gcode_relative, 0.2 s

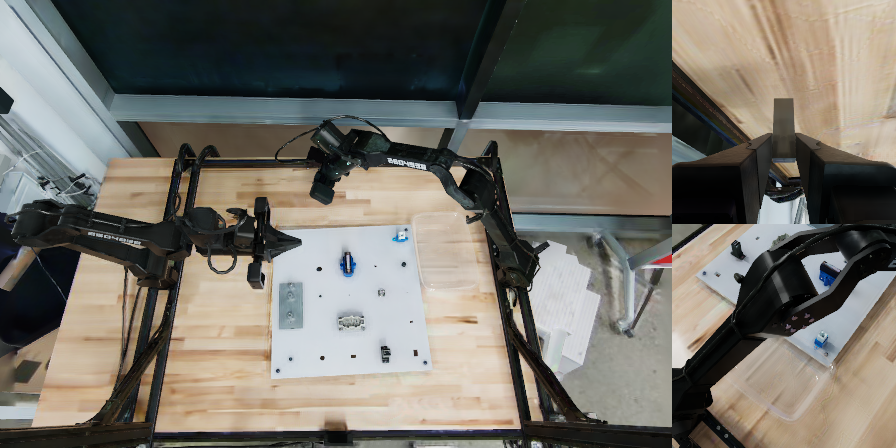R 515 -264 77, 53 -14 -84, 27 96 0, 16. Camera 466 316 1010, 0 -43 -90, -100 0 0

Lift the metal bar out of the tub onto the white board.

G91 G1 X2.7 Y-1.9 Z-12.9 A0.0 B0.0 C0.0 S0.0
